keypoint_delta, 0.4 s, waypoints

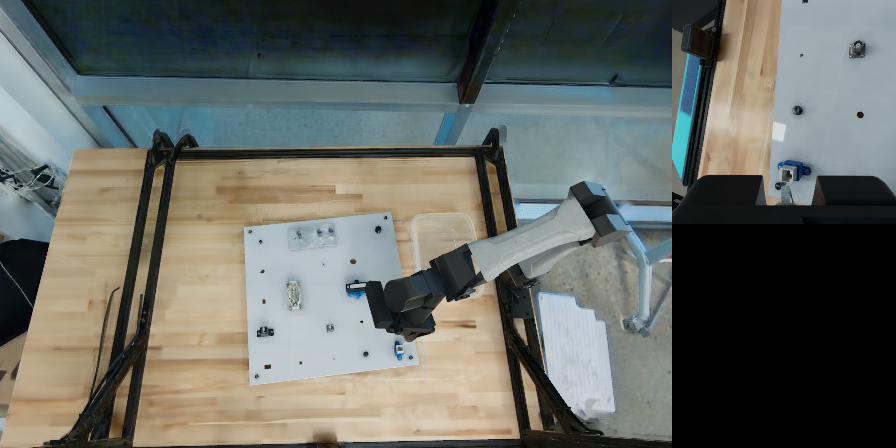R 172 952 146, -34 86 -39, -17 35 92, 7. Camera 1060, 1 92 39, 100 -1 0

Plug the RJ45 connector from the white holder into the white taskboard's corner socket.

R491503495495501508498497496
